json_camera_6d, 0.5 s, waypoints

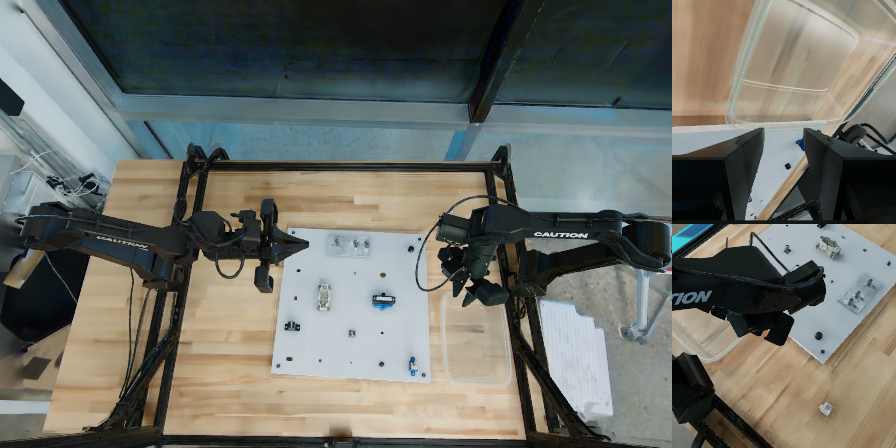R 299 177 952, -16 85 50, 37 52 -77, 32. Camera 1047, -1 -41 -91
{"arm": {"position": [0.299, 0.177, 0.952], "rotation": [0.915, -0.056, 0.399, 0.369, 0.518, -0.772], "gripper": 0.032}}

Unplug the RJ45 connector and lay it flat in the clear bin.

{"arm": {"position": [0.247, 0.220, 0.928], "rotation": [0.568, -0.053, 0.821, 0.798, 0.279, -0.534], "gripper": 0.033}}
